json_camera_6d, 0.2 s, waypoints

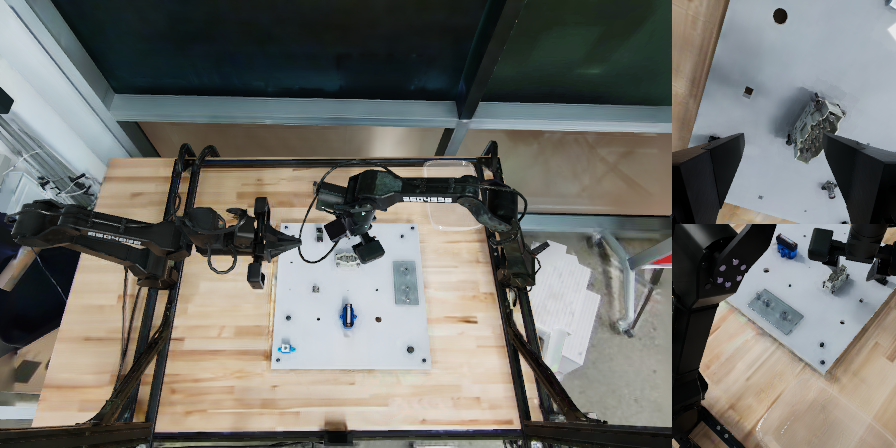R 39 39 992, -14 47 87, 43 82 -37, 59. Camera 1010, 0 -43 -90
{"arm": {"position": [0.039, 0.039, 0.992], "rotation": [0.890, -0.329, 0.315, 0.435, 0.820, -0.371], "gripper": 0.059}}

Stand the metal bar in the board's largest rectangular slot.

{"arm": {"position": [0.033, -0.011, 0.996], "rotation": [0.934, -0.070, 0.351, 0.222, 0.883, -0.414], "gripper": 0.060}}
